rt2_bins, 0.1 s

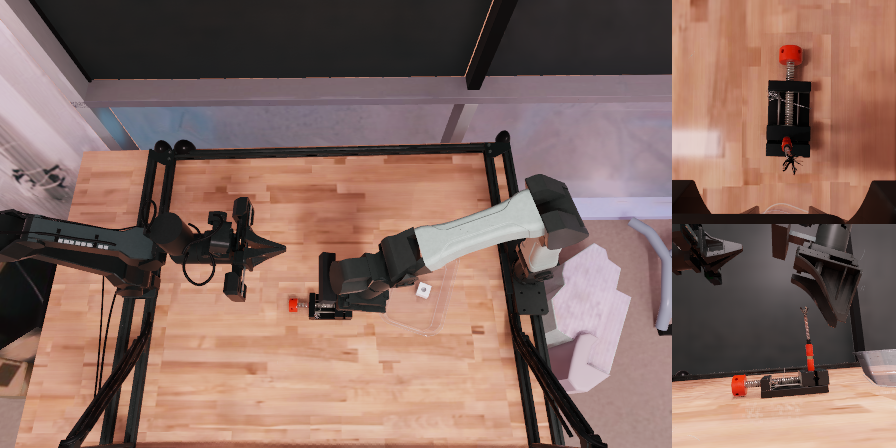R 373 76 116, 34 1 -94, 1 -100 0, 42. Camera 442 316 1080, 0 -39 -92, -100 1 0

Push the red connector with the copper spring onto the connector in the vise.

0 126 128 130 128 126 128 111
